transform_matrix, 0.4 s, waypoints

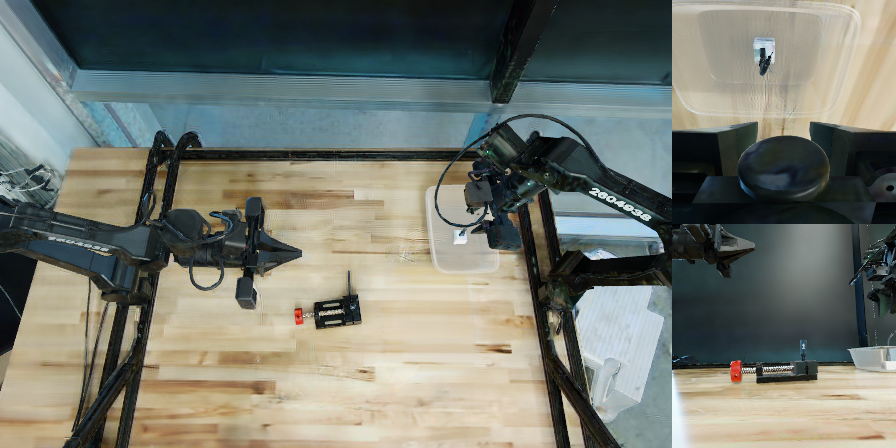R 193 -120 156, 36 4 -93, -7 100 2, 45. Camera 458 297 1027, 2 -42 -91, -100 -2 -1
matrix: -0.931 -0.072 0.359 0.193 -0.061 0.997 0.043 -0.120 -0.361 0.018 -0.932 0.156; gripper: 0.045

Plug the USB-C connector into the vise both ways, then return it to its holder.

matrix: -0.993 -0.111 0.041 0.179 -0.111 0.994 0.011 -0.143 -0.042 0.006 -0.999 0.098
